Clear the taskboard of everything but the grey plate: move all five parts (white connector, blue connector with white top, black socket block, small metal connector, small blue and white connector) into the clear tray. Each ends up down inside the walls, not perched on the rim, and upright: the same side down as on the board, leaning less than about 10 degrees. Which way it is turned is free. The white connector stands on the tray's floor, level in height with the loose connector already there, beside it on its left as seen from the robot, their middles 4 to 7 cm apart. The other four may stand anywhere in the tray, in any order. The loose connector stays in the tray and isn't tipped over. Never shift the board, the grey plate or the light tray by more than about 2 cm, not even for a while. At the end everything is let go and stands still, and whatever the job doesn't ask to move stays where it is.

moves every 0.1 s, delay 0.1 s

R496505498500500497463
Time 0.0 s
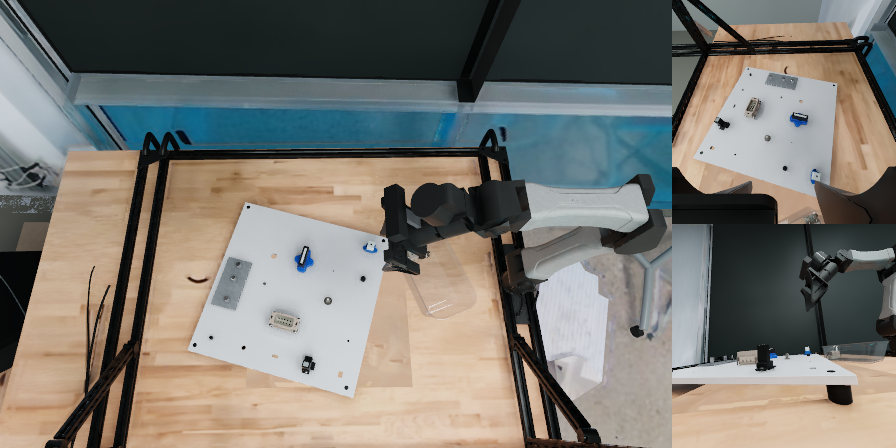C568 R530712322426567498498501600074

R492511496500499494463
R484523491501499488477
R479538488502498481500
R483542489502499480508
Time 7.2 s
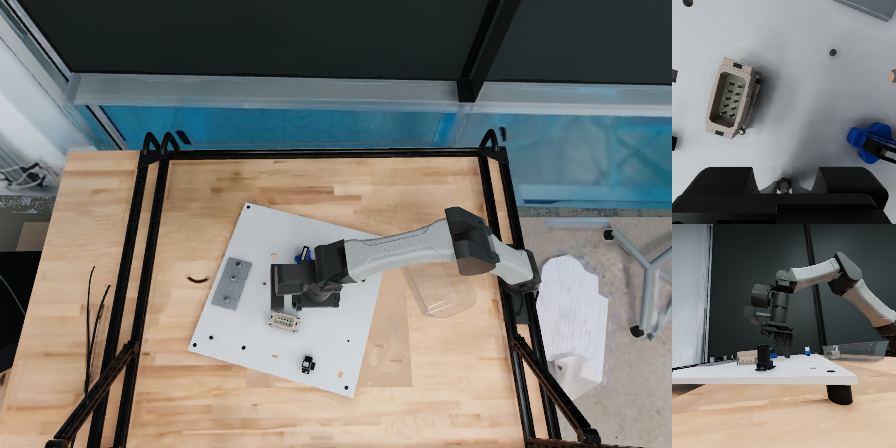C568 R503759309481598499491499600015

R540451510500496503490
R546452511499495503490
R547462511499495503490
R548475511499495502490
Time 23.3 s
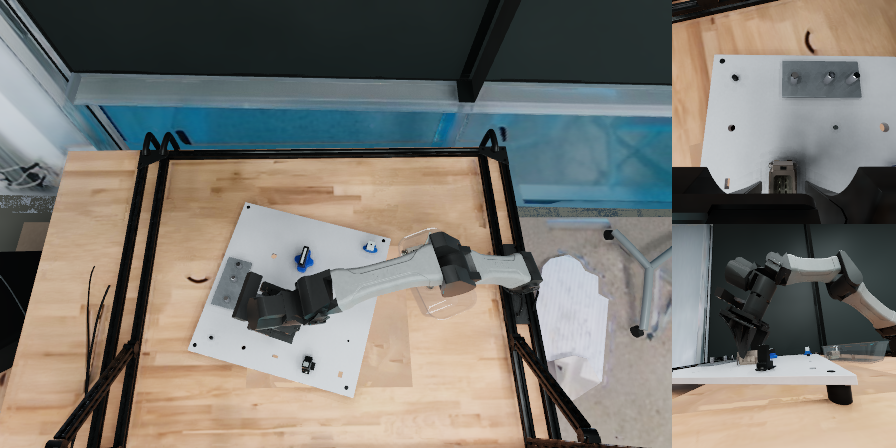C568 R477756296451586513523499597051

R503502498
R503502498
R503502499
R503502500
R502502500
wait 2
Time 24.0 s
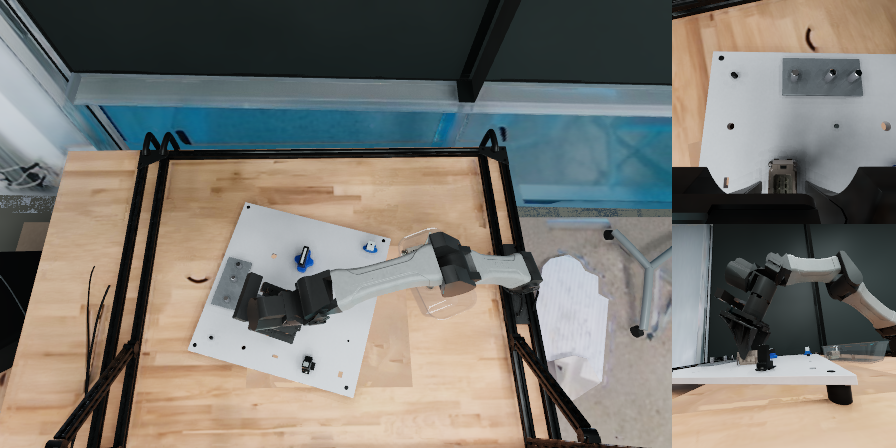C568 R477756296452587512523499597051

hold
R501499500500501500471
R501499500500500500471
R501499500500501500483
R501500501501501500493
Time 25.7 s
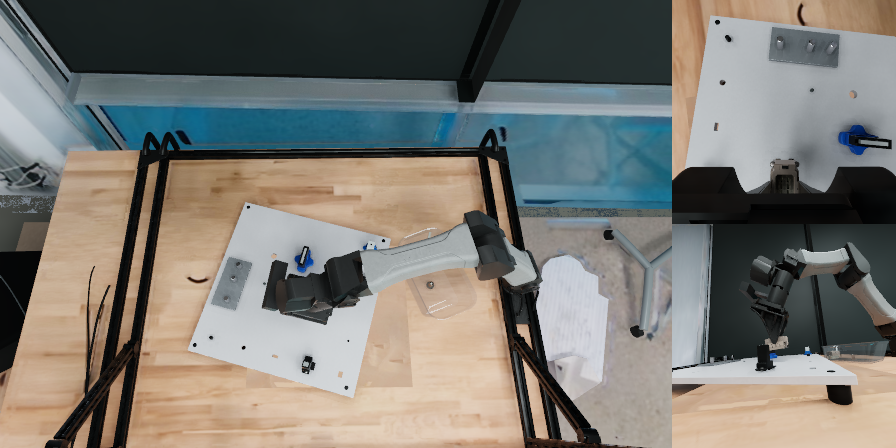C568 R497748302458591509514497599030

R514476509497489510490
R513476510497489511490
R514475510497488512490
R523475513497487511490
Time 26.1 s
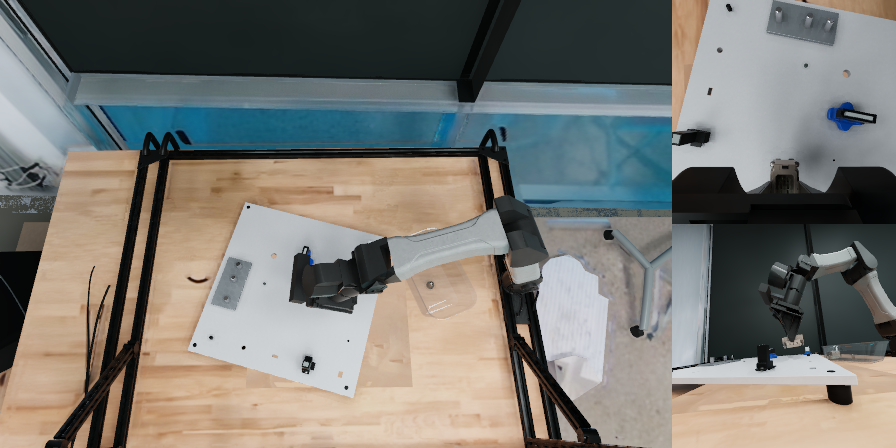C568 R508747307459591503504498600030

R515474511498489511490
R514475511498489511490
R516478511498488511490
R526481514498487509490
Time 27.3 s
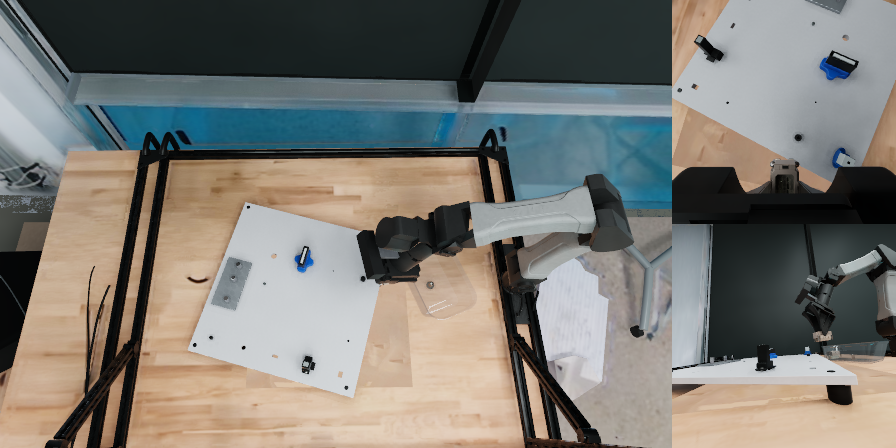C568 R539743321454588486476502597030

R529490510500488504490
R530493509500489504490
R533497510500489503490
R534499511500491502490
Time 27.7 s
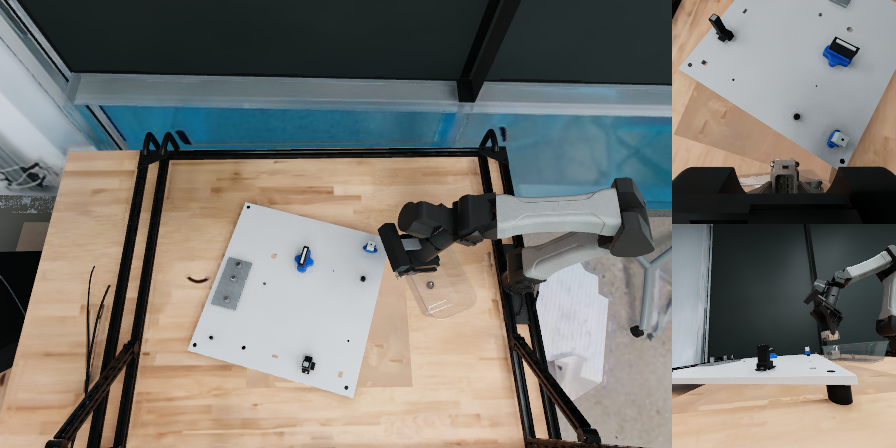C568 R548743325453587483469502595030

R529505509500492502490
R522511506500493503490
R515522502500494502490
R505523501500495503490
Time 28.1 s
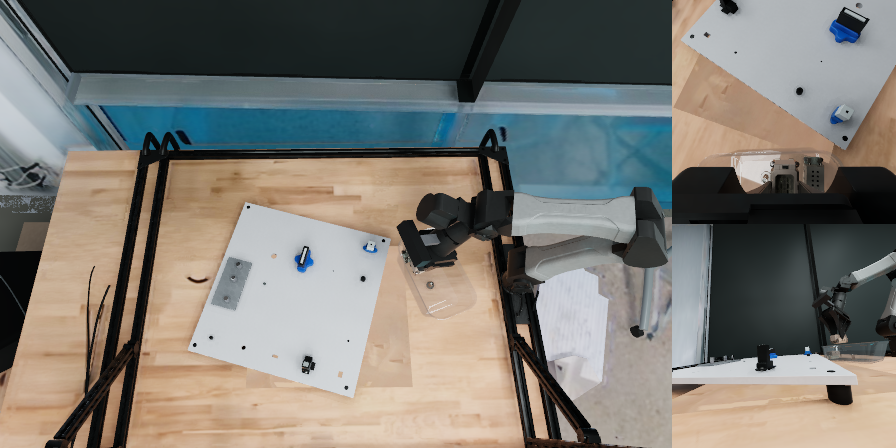C568 R558748328456588480465504594030

R493513501501496506490
R485508503502498509490
R482507504502498510490
R484509503501499508490
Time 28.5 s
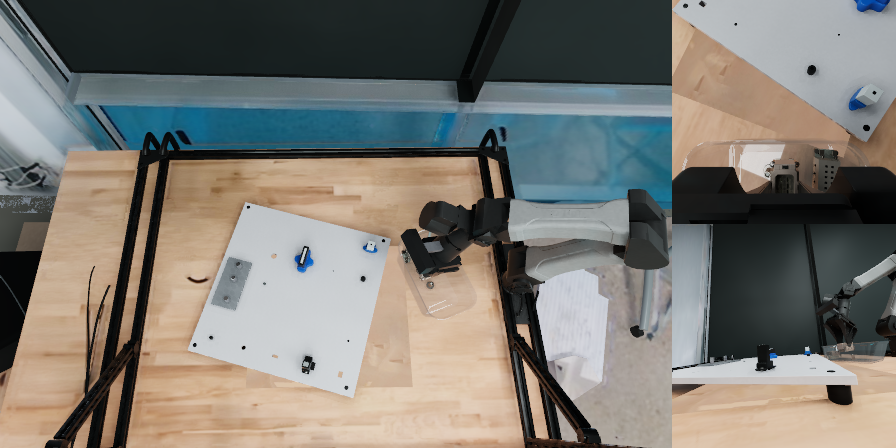C568 R562755327459589479463505593030

R485504503501499507490
R485502503501499507490
R485501503501499507490
R487503502501499506490
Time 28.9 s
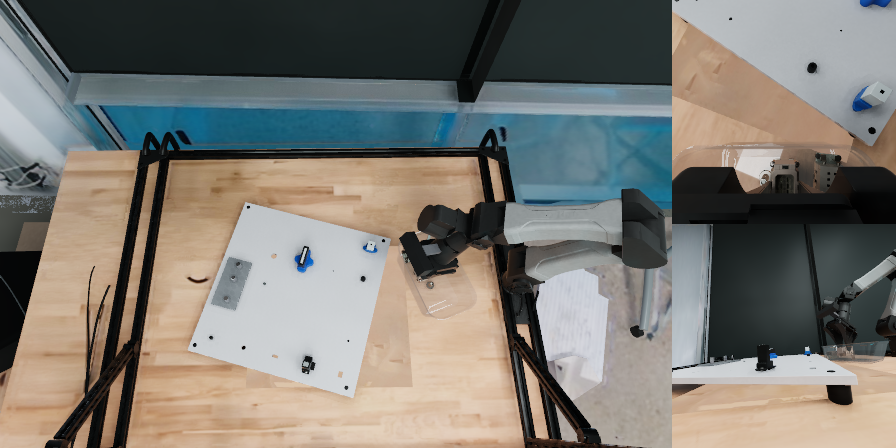C568 R561759328457588479462504593030

R488504502501499505490
R488501502501499506490
R489500503502499505490
R489500505504500505490
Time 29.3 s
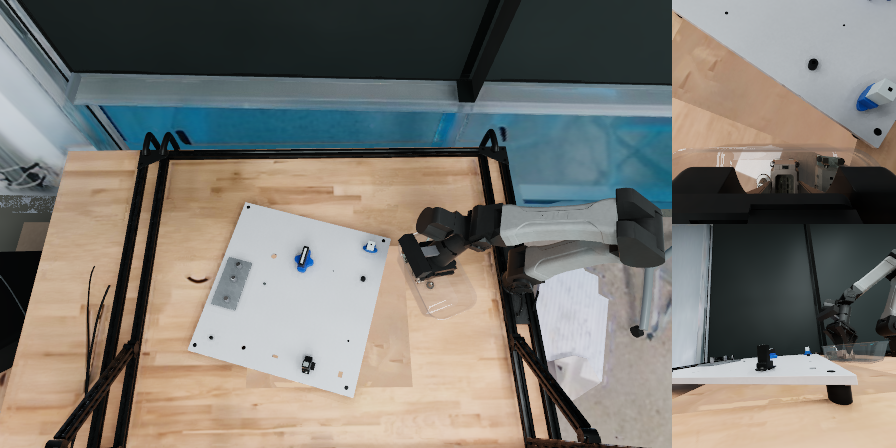C568 R561762328457588479462504593030

R490499505504500504490
R490499505503500504490
R492498505503501503490
R493498505503501503490
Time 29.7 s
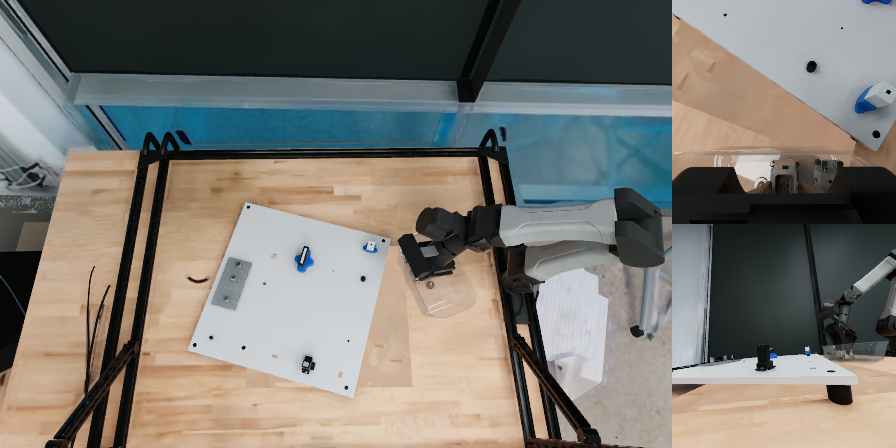C568 R560762328456587479462503593030

R494498505503501503490
R494498505503501503490
R494498504503500503490
R495498503502500502490
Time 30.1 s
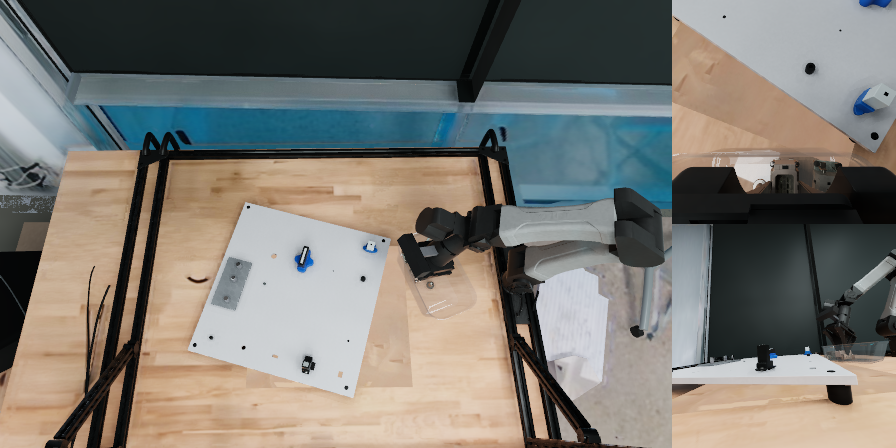C568 R559762328455587480462502593030

R496498502
R498499501
R498499500
R499499500
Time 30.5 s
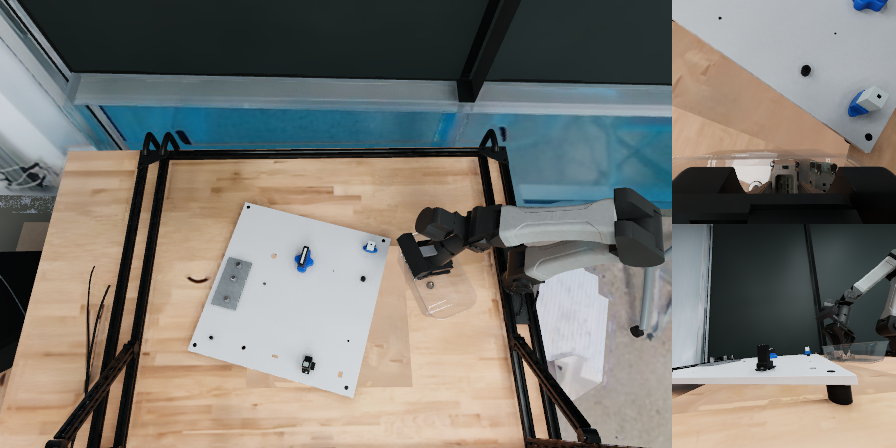C568 R558762329454587481463500593030

hold
hold
R500499500500500500514
R500499500500500500511
R500499500500500500508
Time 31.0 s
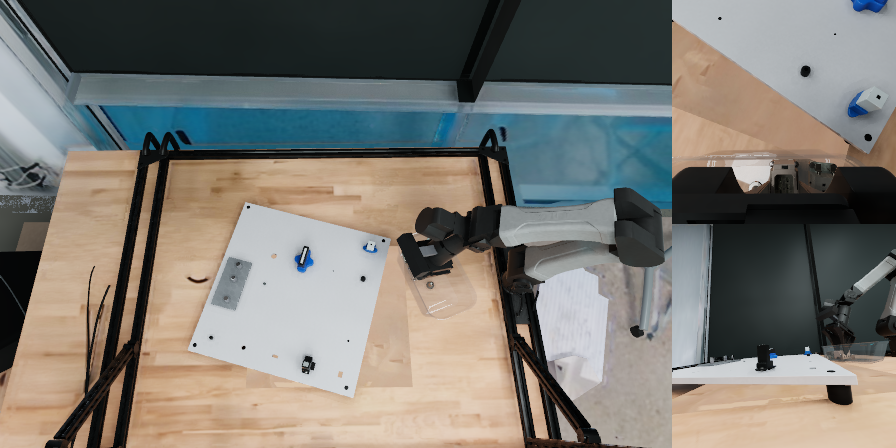C568 R558762329454587481463500593045

R500499500500500500495
R500499500500500500505
hold
hold
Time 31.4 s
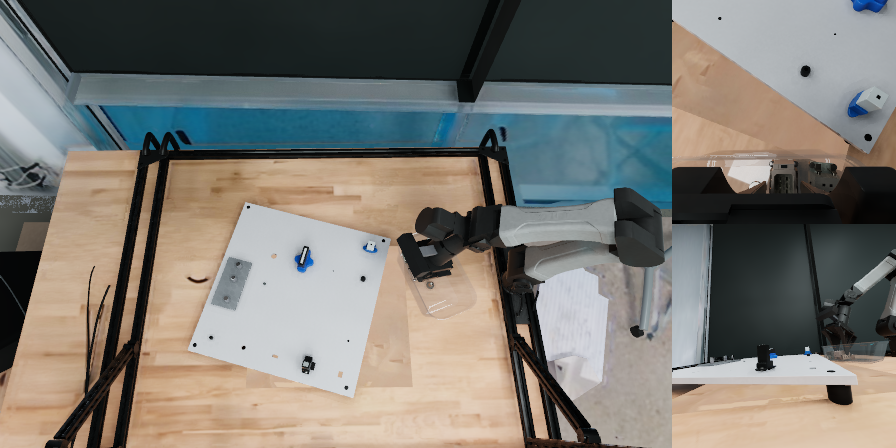C568 R558762329454587481463500593039

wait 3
R501493501
R503487502
R503472503
R503458503
R488453504500502500529
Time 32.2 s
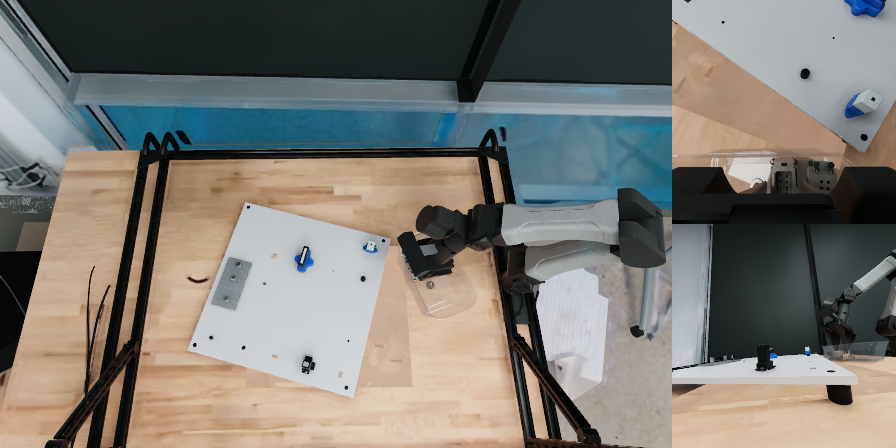C568 R558758329453587482462499593039

R477457503499505499529
R470474502499509496516
R468491500498512494500
R468500499497515493500
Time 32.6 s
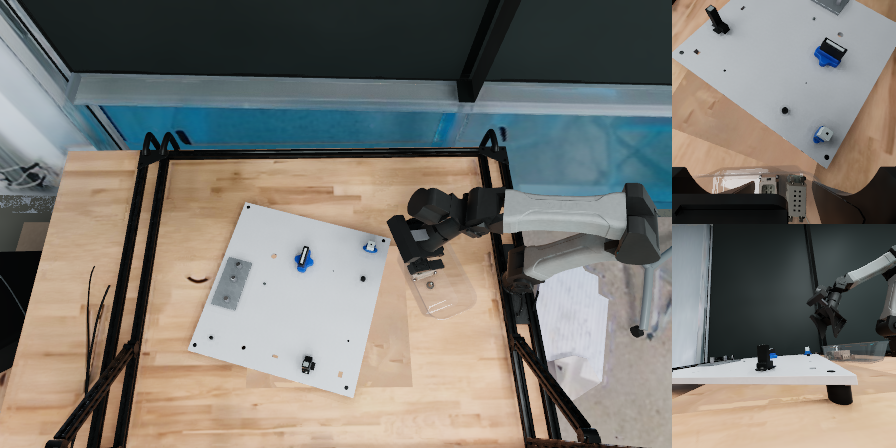C568 R547744331449584484465496593067

R476500501498514495500
R469496503498515499500
R462494504499516501500
R452495503499517502500
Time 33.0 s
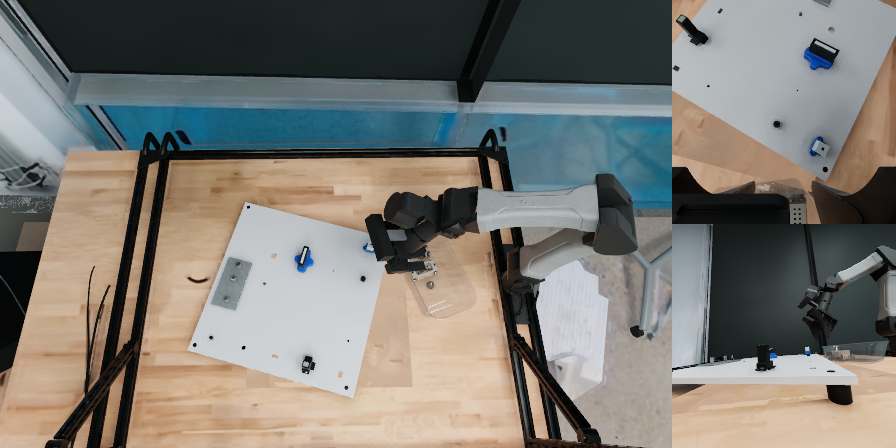C568 R538745331453588489476500597067

R459496503499515502500
R460496503499516503500
R458496504499517502500
R451496503499518502500
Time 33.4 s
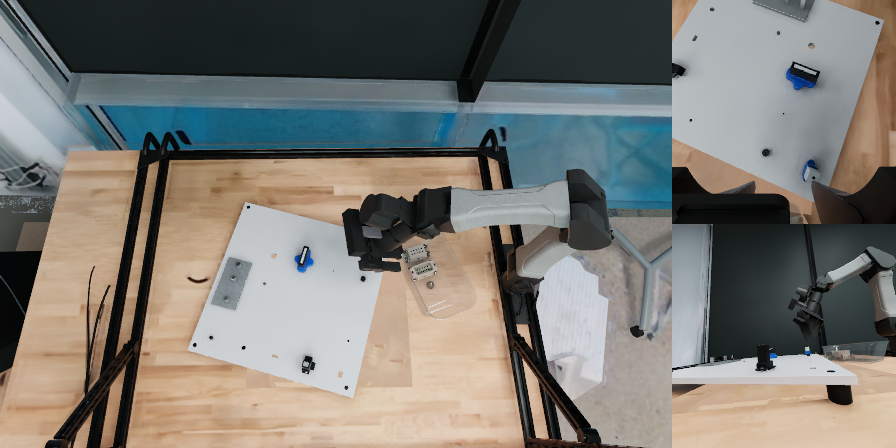C568 R527744331452588494486499599067

R459497502499515502500
R461498503499515502500
R461498503499516501500
R458499503499516501500
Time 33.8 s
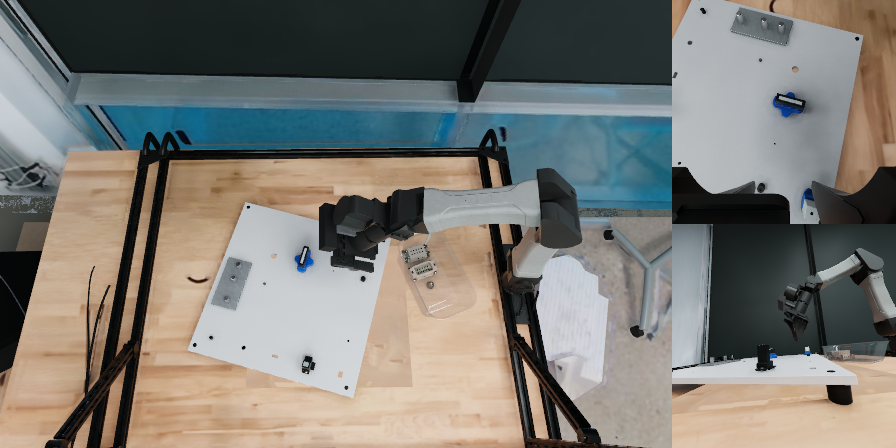C568 R511743332450586501500499600067

R466501502499515499500
R477503501498513498500
R484504501498512496500
R488505501498511496500
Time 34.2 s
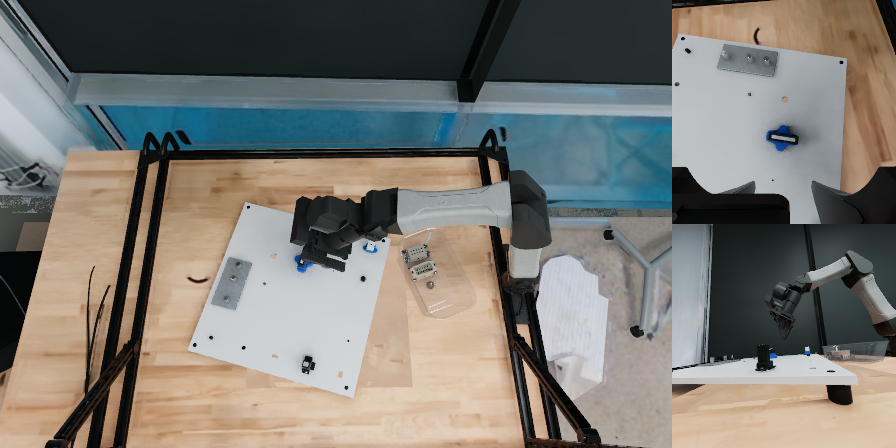C568 R500742332447585506510499600067

R491506500498509495500
R495507499498508495500
R497508500499507495500
R498508499499506495500
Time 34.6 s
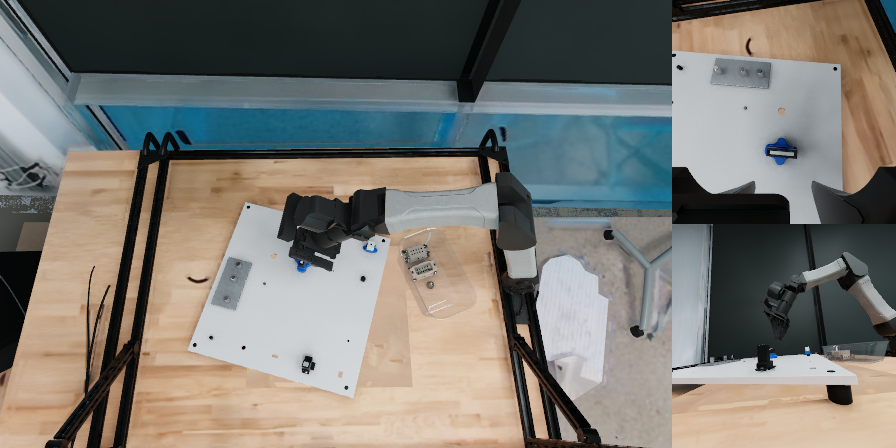C568 R495741333447585509516499599067

R497507499499506495500
R496507499498506496500
R498507499498505496500
R502508500498504496500
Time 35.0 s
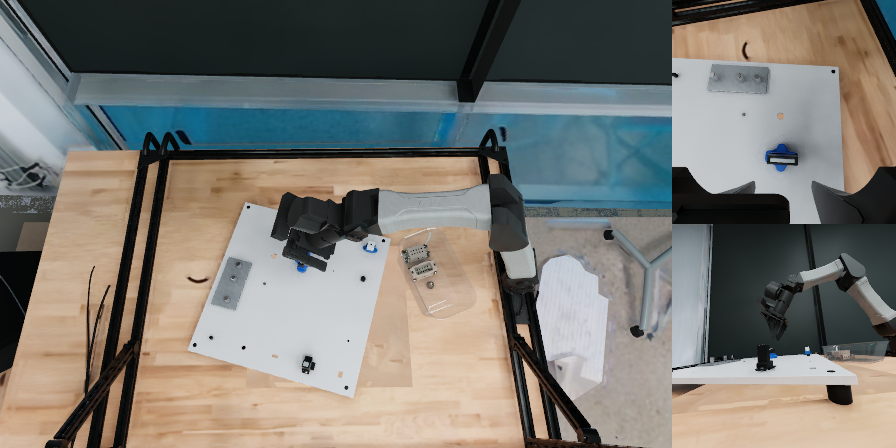C568 R492741333448585511519499598067

R504508500499504496500
R504508500499503496500
R504508499499503496500
R504508499498503496500
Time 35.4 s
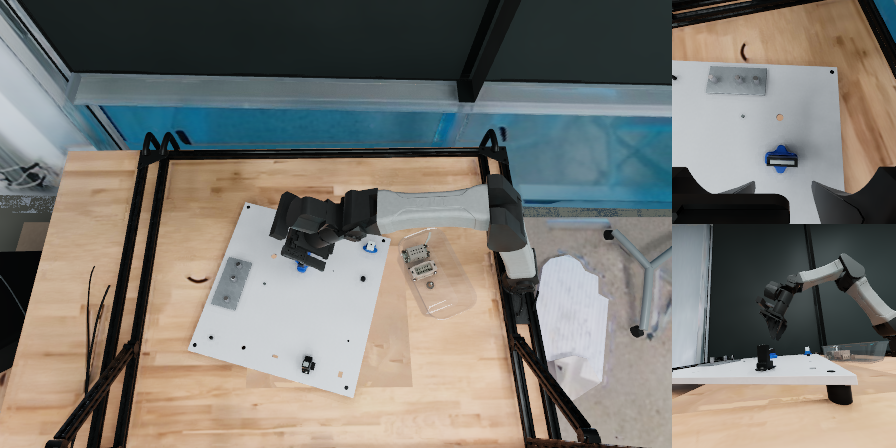C568 R492741333448585512521499598067

R504507499499502496500
R503504499499502497500
hold
hold
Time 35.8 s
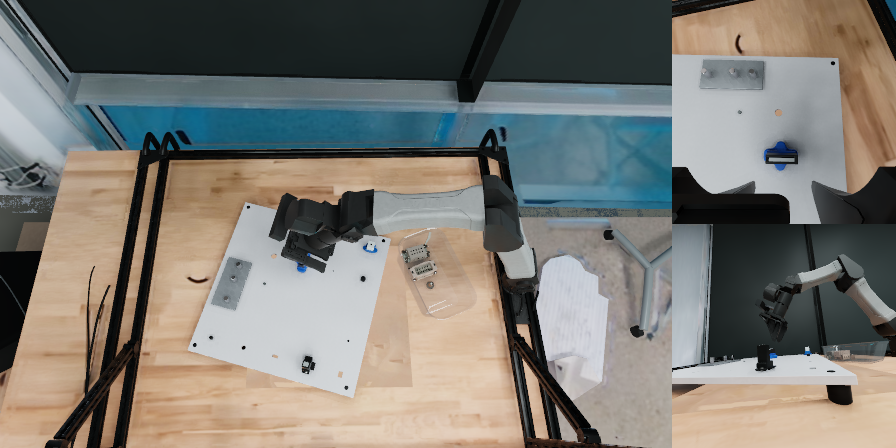C568 R493744333452587512523499597067

hold
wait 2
R496504500
R494509501
R490516502
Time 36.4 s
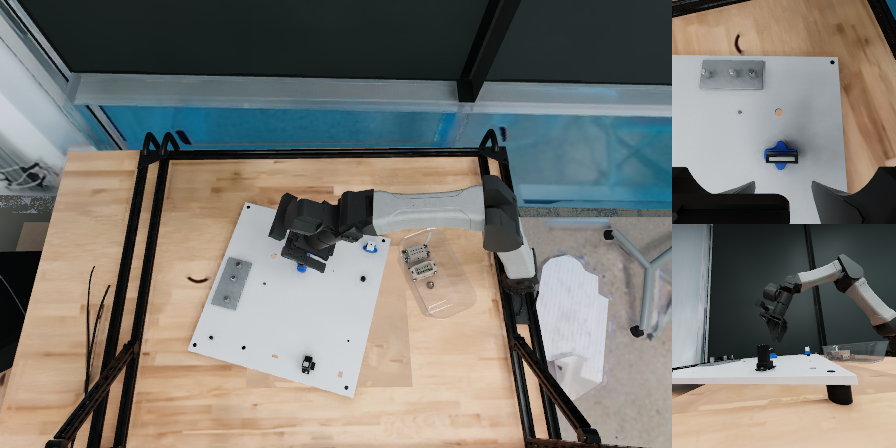C568 R493744333452587512523499597067

R487520502
R484519503
R483512503500501504500
R482506504500501506500
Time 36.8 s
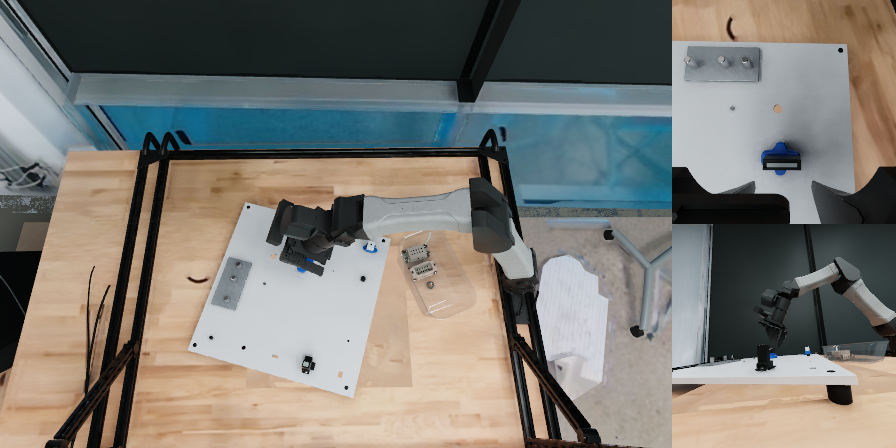C568 R493752333457590512523498597067

R482503504501500507500
R482503504501500507500
R483504504501500506500
R484507504500500505500
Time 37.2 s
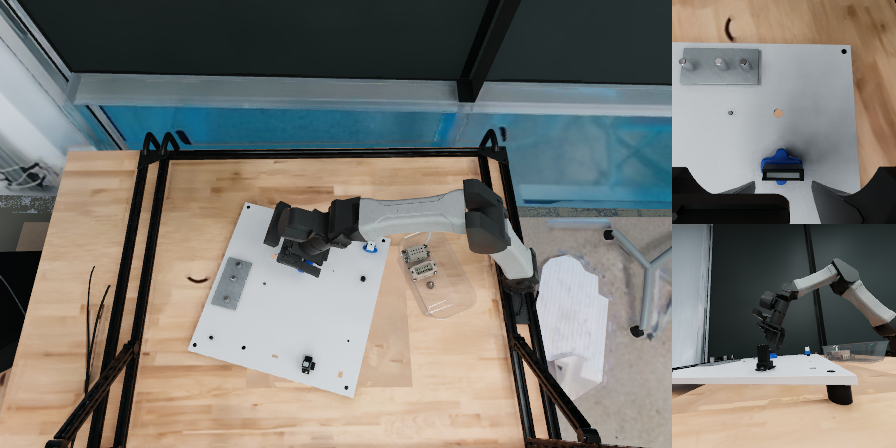C568 R491753333455589512524499597067

R486505504500500505500
R486502504500500505500
R486500504500500505500
R487500504500500505500
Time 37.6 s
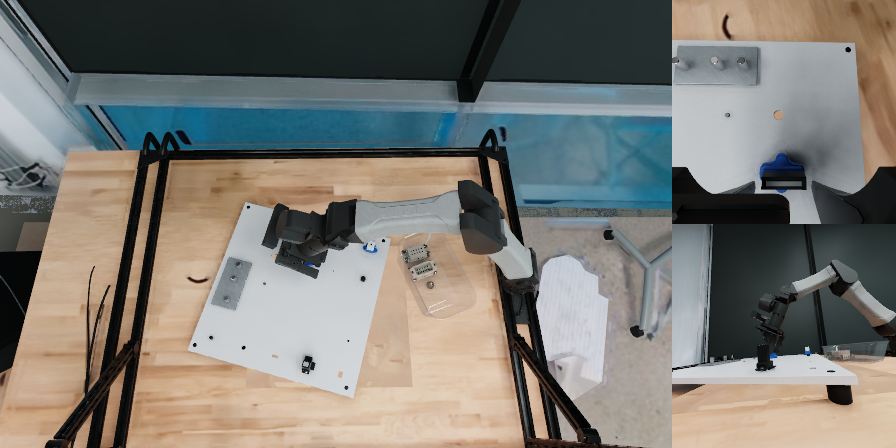C568 R490755333456589512524499597067

R488500504500500505500
R490499503500500505500
R490499503500500505500
R491499503500500504500
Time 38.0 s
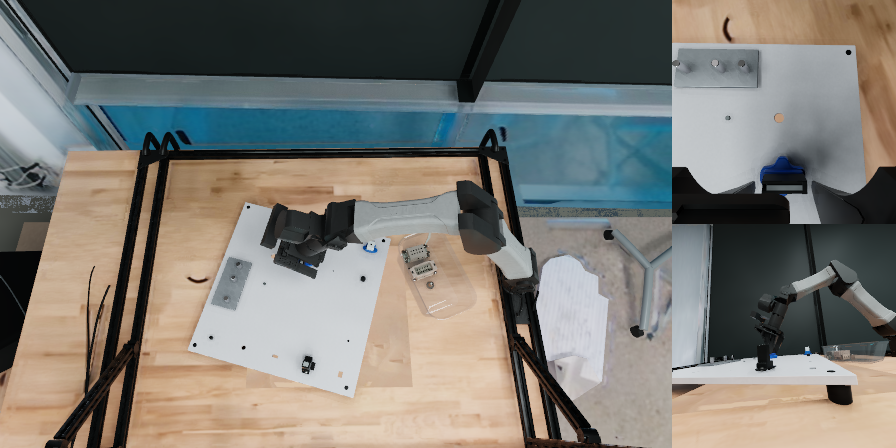C568 R489755333455589512524499597067

R491499503500500504500
R493500502500500503500
R495501502
R498502501
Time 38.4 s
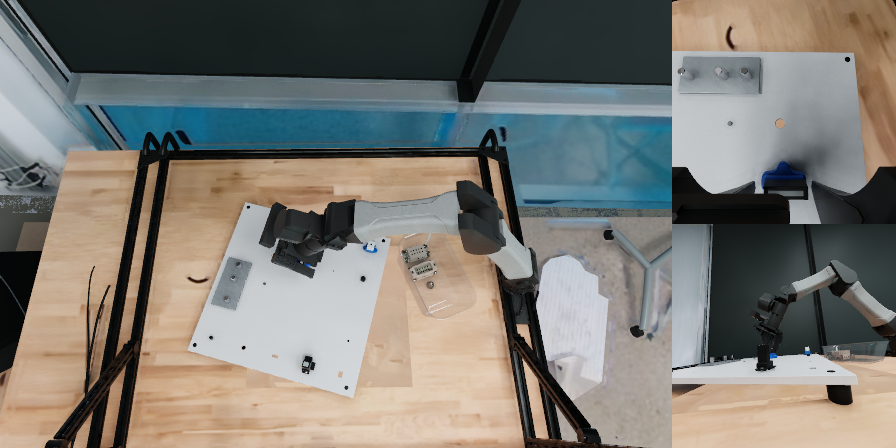C568 R487755333452587512524499597067

R500502501
R502502501
R502502501
R502501501
R502501501
R502501501
R502501500
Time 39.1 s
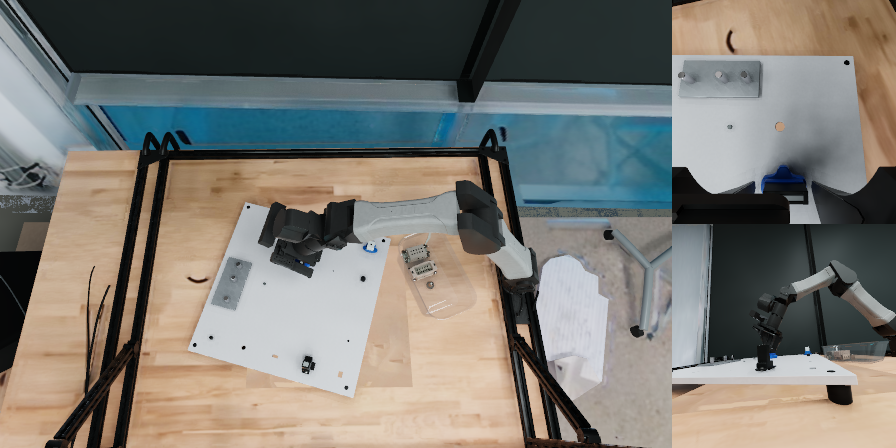C568 R486755333451586512524499597067

R502501499
R502501499
R502501499
R502501499500499499470
R502501499500499499470
R502501499500499499483
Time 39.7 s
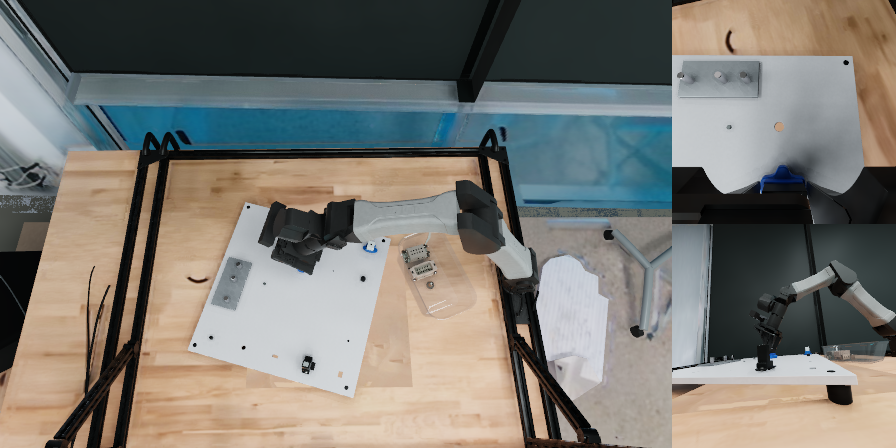C568 R486755334451587512524500597050

R502501499500500499493
R502501499500500499493
R502501500500500499493
R503496498
R504491497
R512477494500497500490
R521464491499494500490
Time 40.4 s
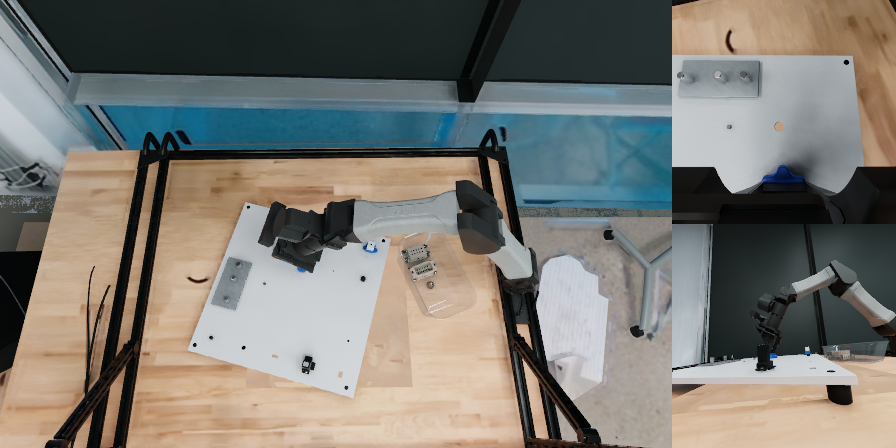C568 R486755334452587512524500597045

R533457488499491500490
R541452485500488501490
R542452483500486503490
R543462481499484503490
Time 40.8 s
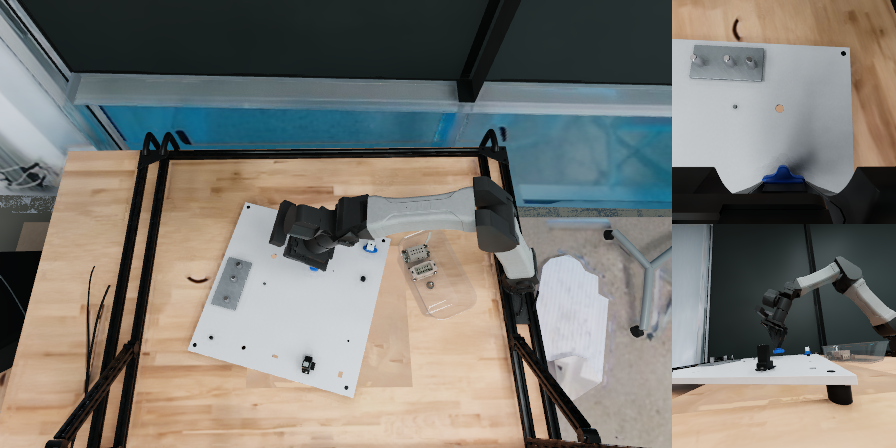C568 R495749332454588510518499598045

R545474479499482503490
R547483478499481502490
R533485482499485503490
R528483482499485506490
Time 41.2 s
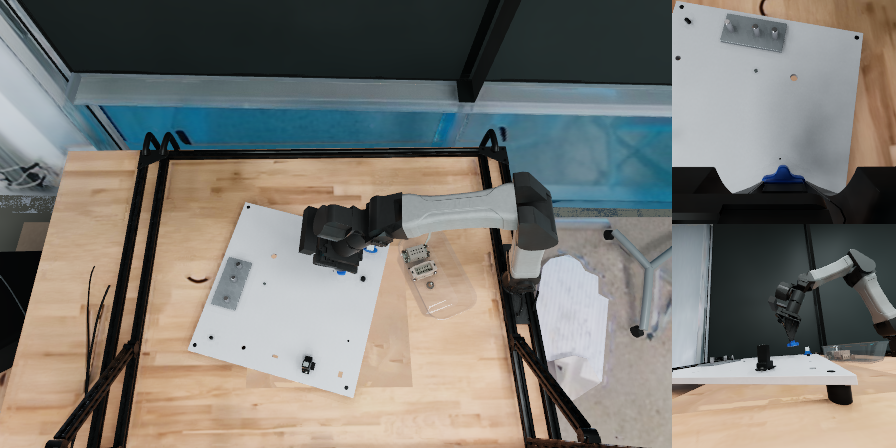C568 R510744328455589503504499600045

R529482482499484507490
R537483480499482507490
R526481483498485508490
R525482483498485508490
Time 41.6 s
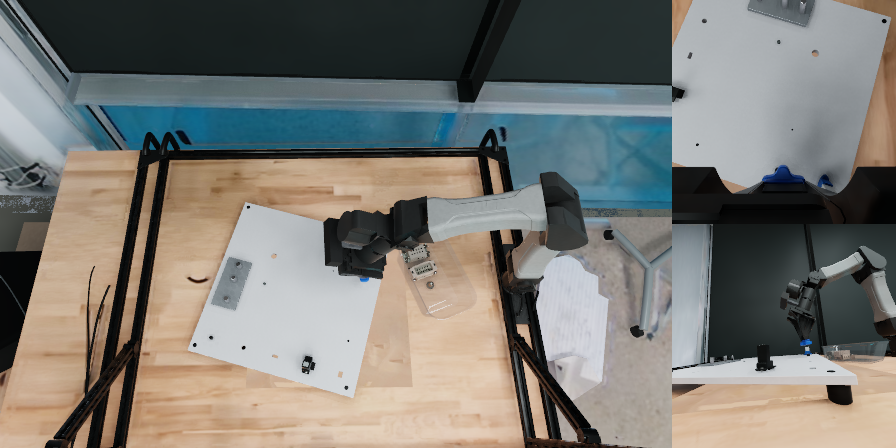C568 R524744324456590495489501599045

R528485483498484508490
R537488481499482507490
R529487482499485507490
R528486483499485507490
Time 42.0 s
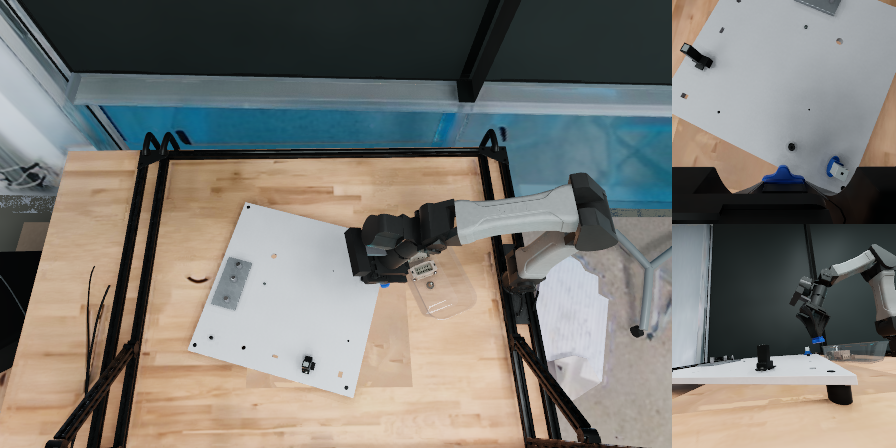C568 R534743320456589488476501597045

R533489483498484505490
R543492482498483504490
R537492485499485503490
R538494484499486502504
